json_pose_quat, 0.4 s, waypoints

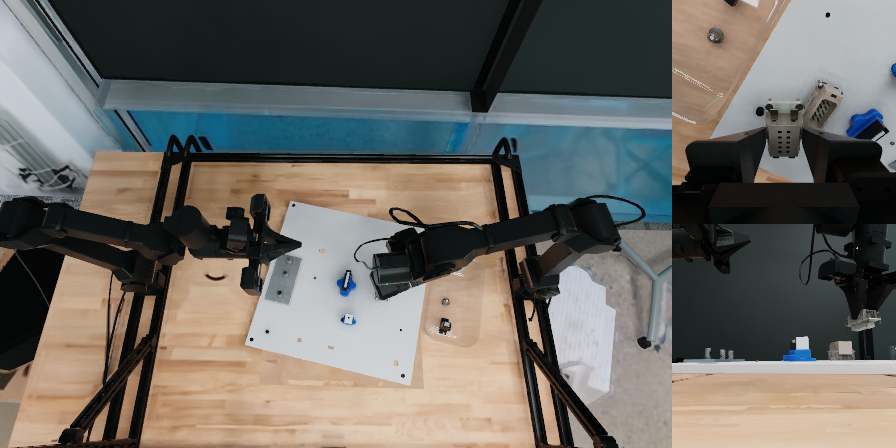R 306 10 120, 8 -20 -98, 92 39 0, 33. Camera 456 307 1022, 1 -42 -91, -100 -2 0
{"arm": {"position": [0.306, 0.010, 0.120], "rotation": [0.090, 0.549, 0.829, -0.062], "gripper": 0.033}}

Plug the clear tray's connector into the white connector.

{"arm": {"position": [0.354, 0.018, 0.108], "rotation": [0.093, 0.702, 0.700, -0.087], "gripper": 0.000}}
